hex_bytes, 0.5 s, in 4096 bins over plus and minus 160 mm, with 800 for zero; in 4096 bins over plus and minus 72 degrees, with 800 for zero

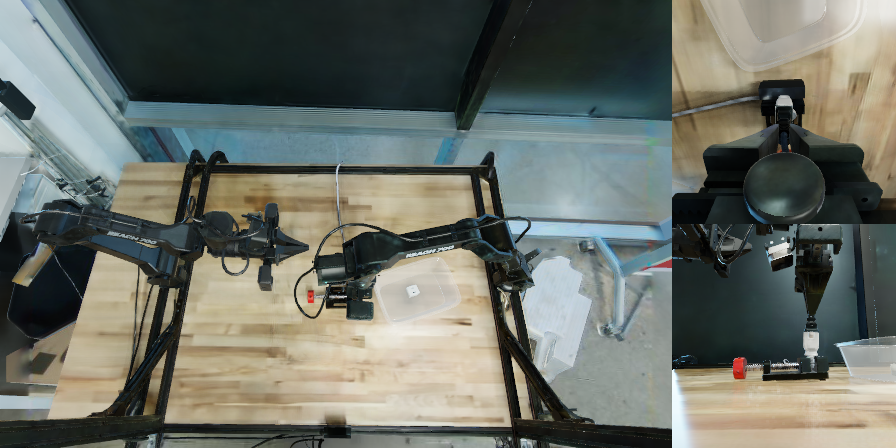R 58 915 262, -4 100 1, -4 1 -100, 10. Camera 1034, 0 90 43, 100 0 0

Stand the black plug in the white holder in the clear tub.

7F97FE6F38008037C3FFF
